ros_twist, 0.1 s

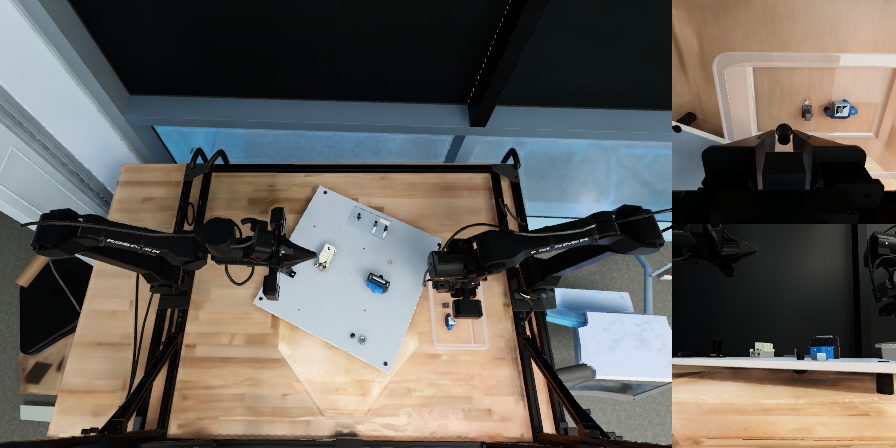R 196 16 76, 6 0 -100, -1 100 0, 15. Camera 473 305 1056, 2 -42 -91, -100 -2 -1

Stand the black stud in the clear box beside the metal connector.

twist: {linear: {x: -0.004, y: 0.005, z: -0.102}, angular: {x: 0.00, y: 0.00, z: 0.03}}
gripper: {position: 0.000}
